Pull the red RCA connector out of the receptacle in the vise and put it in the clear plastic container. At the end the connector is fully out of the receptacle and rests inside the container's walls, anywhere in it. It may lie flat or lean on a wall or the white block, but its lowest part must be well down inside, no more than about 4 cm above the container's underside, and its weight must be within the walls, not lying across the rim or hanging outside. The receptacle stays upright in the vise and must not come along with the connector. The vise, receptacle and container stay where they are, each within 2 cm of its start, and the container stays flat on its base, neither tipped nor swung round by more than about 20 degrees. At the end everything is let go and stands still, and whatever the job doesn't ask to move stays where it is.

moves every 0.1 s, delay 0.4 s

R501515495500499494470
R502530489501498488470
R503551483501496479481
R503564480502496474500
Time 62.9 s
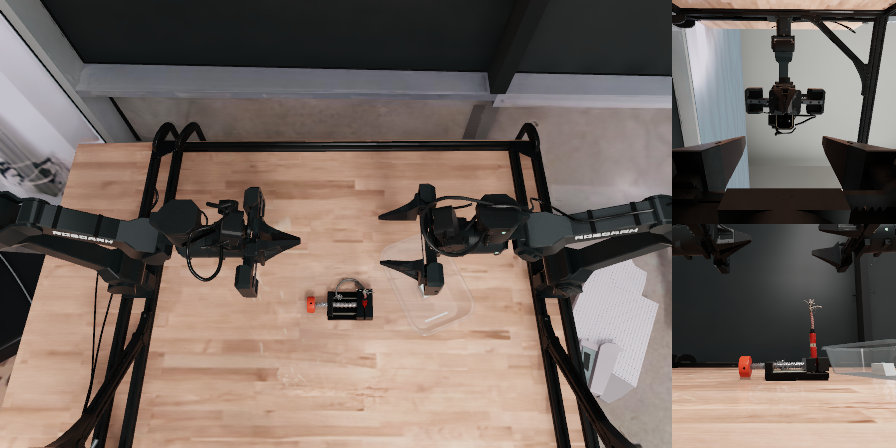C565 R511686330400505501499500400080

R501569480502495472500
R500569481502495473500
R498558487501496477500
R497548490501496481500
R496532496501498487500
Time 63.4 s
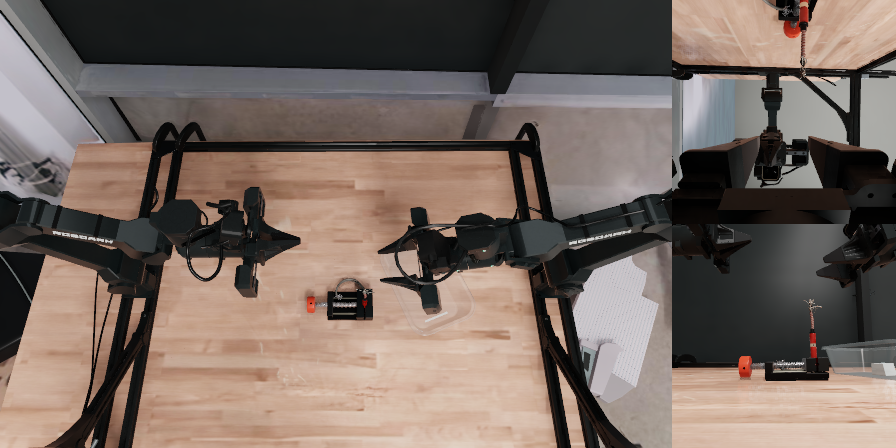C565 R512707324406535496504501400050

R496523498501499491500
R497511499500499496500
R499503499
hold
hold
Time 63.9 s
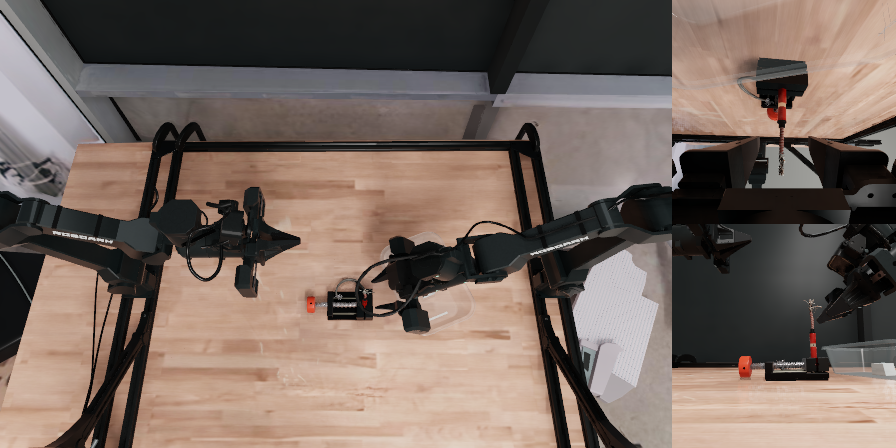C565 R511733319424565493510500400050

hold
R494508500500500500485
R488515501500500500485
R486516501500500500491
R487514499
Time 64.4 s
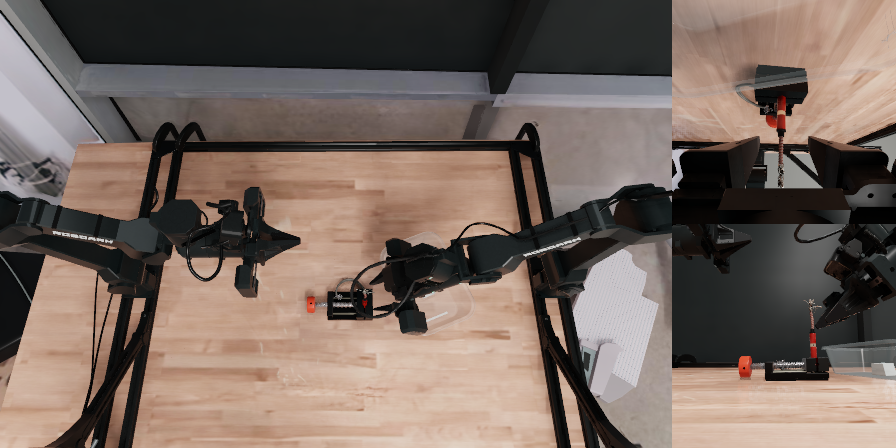C565 R511733318425565492511500401050

R490510499
R493506499
R496502500
hold
hold
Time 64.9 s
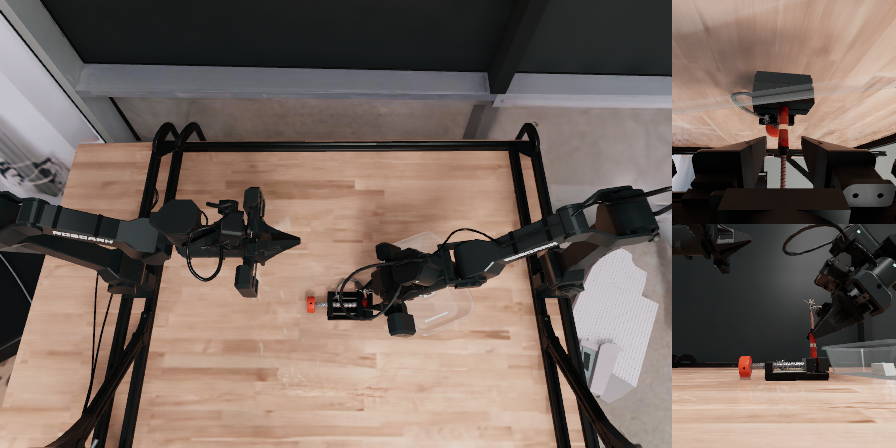C565 R506740318425566492511500401036

hold
hold
R500501501500501500464
R500500501500501500464
R500501500500500500478
R500500499500500500490
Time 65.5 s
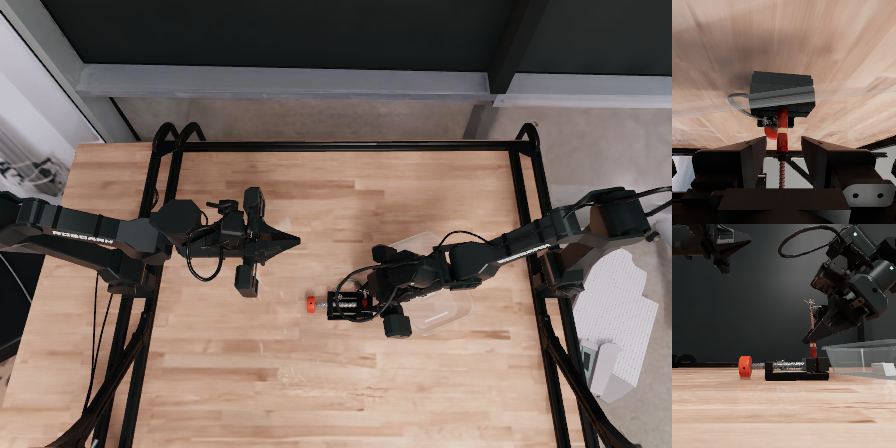C565 R504741318425566492511500401036

R501500500500500500490
R500500500500500500490
R500499502
R499497505
R499476505
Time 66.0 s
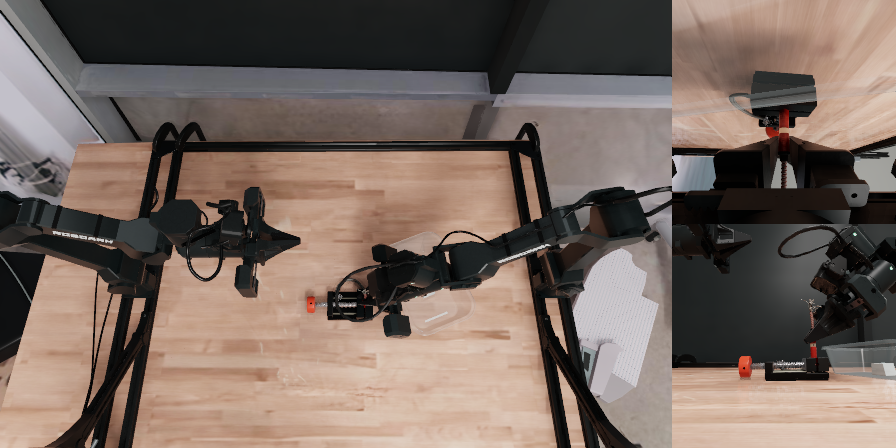C565 R504741318425565493510500401010

R500454504
R499462504
R500488502
hold
hold
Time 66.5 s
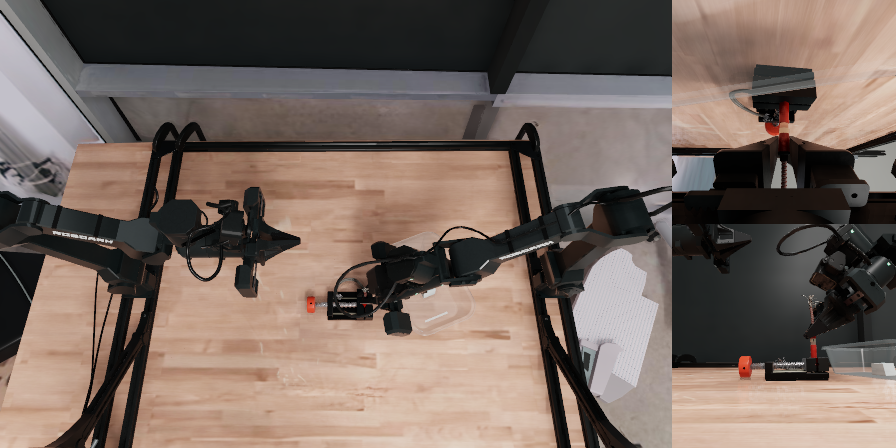C565 R504735319425566491511499401010

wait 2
R513501508501501493490
R526501515501502486490
R541501524502502477490
R550502529502502472490
R554504531502503471490
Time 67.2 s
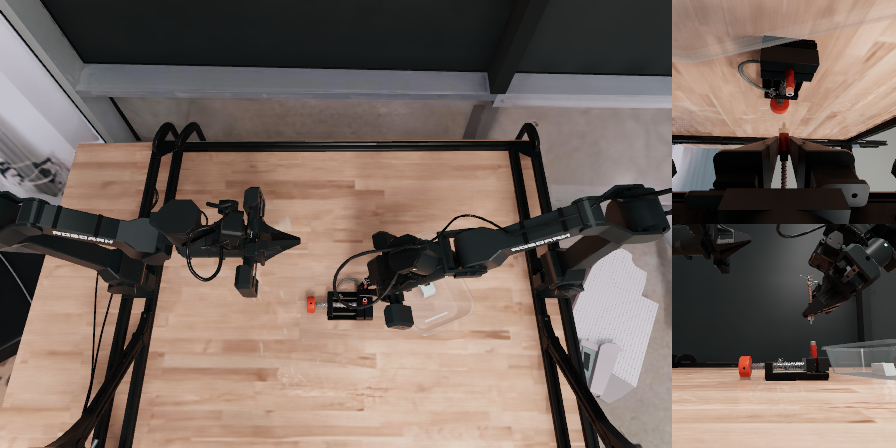C565 R505729321426567493510500400011

R555508530502503471490
R549520528502503471490
R545531525502503470490
R529538515502502478490
R516540508502502486490
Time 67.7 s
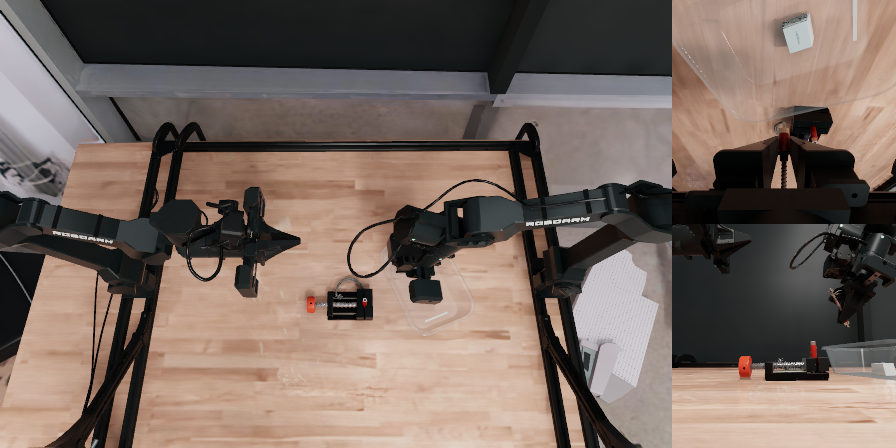C565 R530731335464593498504499400011

R505535503501500495490
R502528502
R501519501
R500513500
R500507499
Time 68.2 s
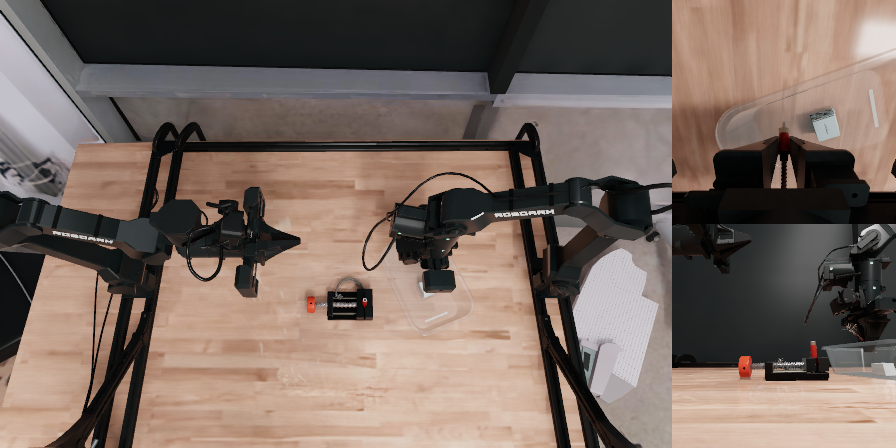C565 R543746342495600501502501400011

R500502499
hold
hold
hold
hold
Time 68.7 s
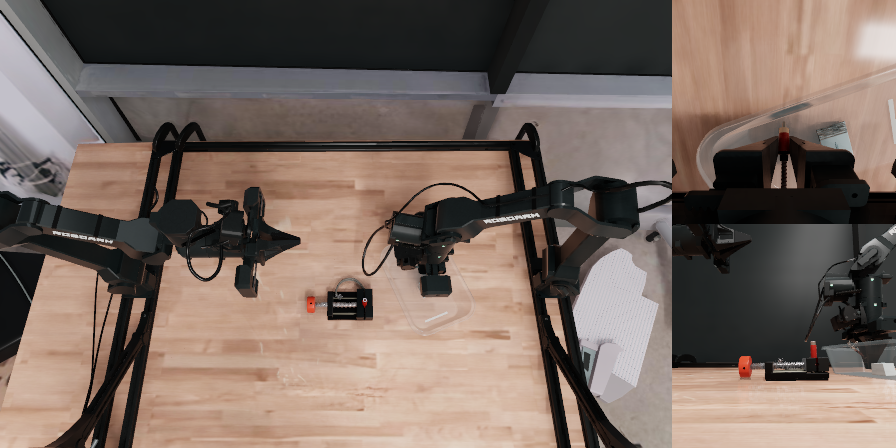C565 R543754342495600501502501400011

R501500500500500500515
R501500501500500500515
R500500500500500500512
hold
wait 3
R500488500
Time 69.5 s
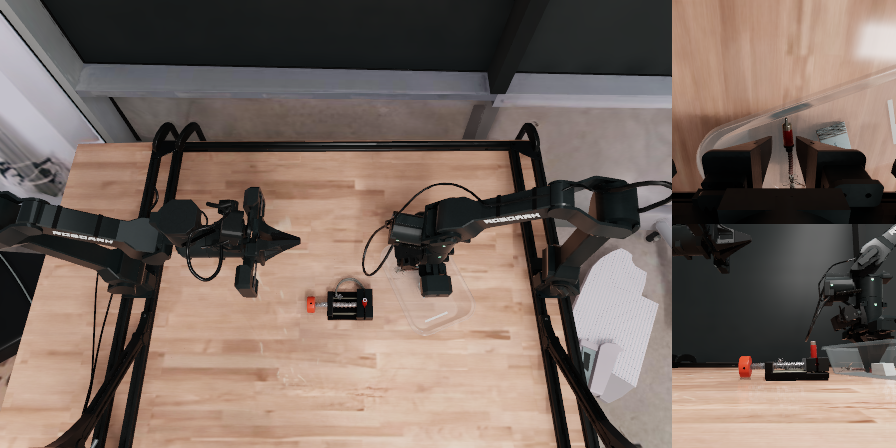C565 R543754342496600501502501400024

R501476500
R501460501
R504452500
R506449500
R509450500
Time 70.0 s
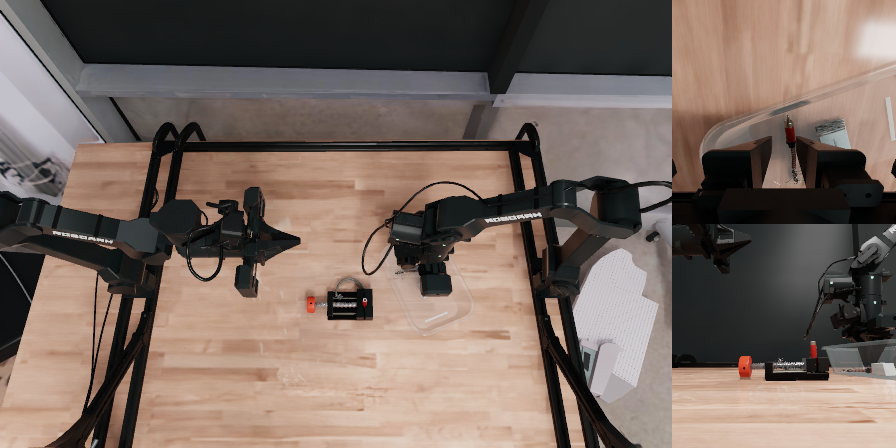C565 R543751342495600501502501400024

R510461500
R510471500
R506486500
R502495500
hold
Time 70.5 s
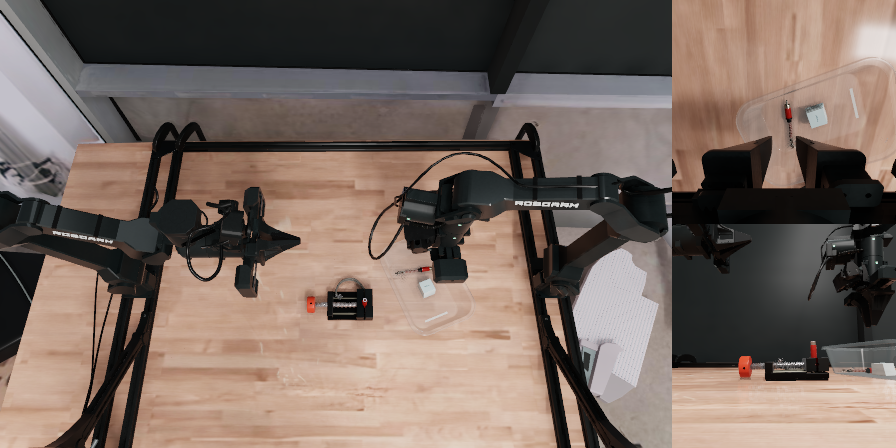C565 R546726342495600501502501400024

hold
hold
hold
hold
hold
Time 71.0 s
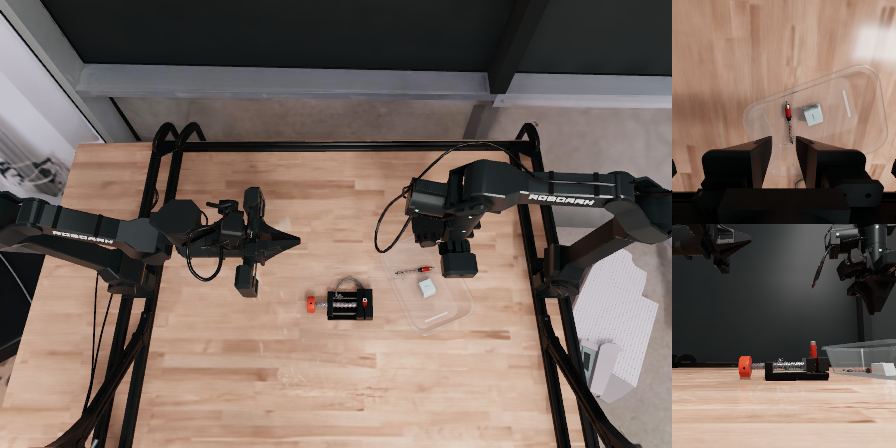C565 R548722342496600501502501400024

hold
hold
hold
hold
hold
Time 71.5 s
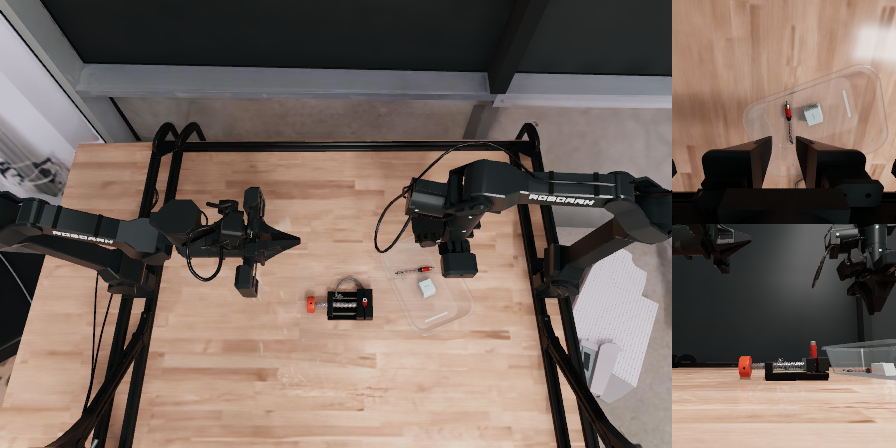C565 R548722342495600501502501400024

hold
hold
hold
hold
hold
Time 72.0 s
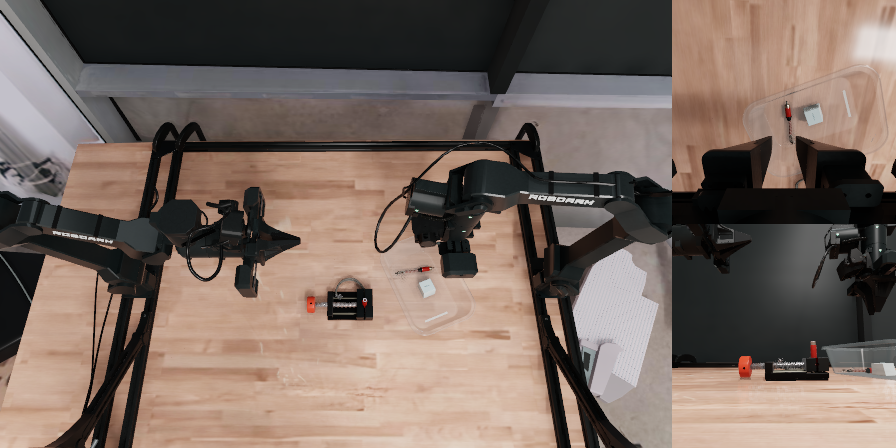C565 R548723342495600501502501400024

done
